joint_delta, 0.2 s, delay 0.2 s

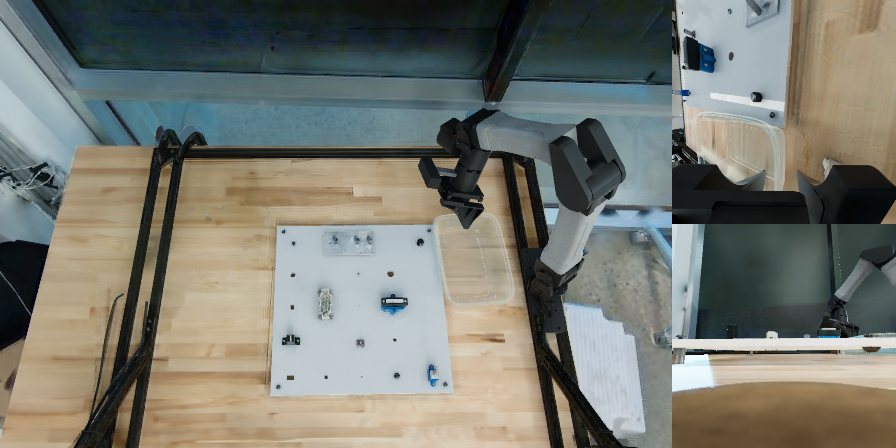R joints -55 108 68 -68 -26 -60, 168 -166 42, 21 48 -85, 7 -88 -48, 46. Camera 485 283 1040, -1 -40 -92, -100 0 1

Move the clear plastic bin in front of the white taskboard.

R512479492511500519454
